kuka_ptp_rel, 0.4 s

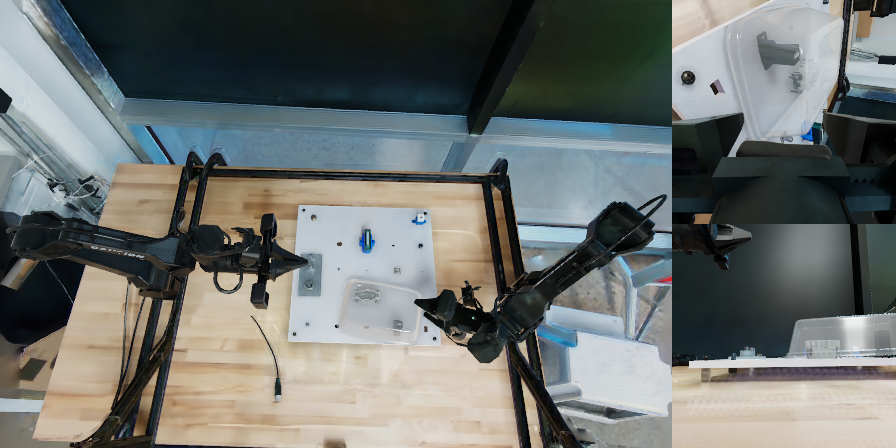R joints 40 67 11 8 52 131, 257 40 78, 81 -33 -48, 44 -18 88, 79. Camera 476 244 1018, 0 -42 -91, -100 -2 1

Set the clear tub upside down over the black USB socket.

PTP_REL {A1 7.15, A2 -9.56, A3 4.29, A4 -22.40, A5 4.40, A6 9.88}
GRIP(79.6)
